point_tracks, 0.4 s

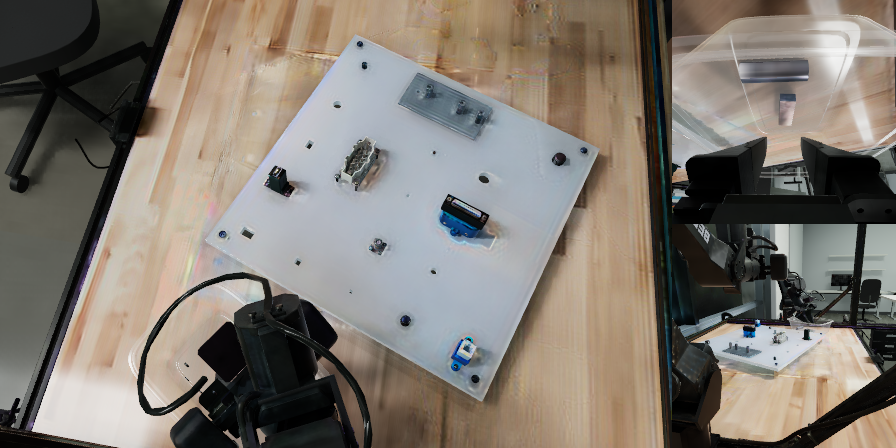R -112 157 649, -47 -7 88, -67 67 -31, 34. Camera 708, 1 -40 -92
0: (276.4, 400.0, 0.543)
1: (252.8, 346.3, 0.657)
2: (218.0, 382.2, 0.640)

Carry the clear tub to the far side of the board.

0: (272.3, 394.8, 0.508)
1: (248.8, 339.0, 0.622)
2: (211.2, 377.1, 0.605)
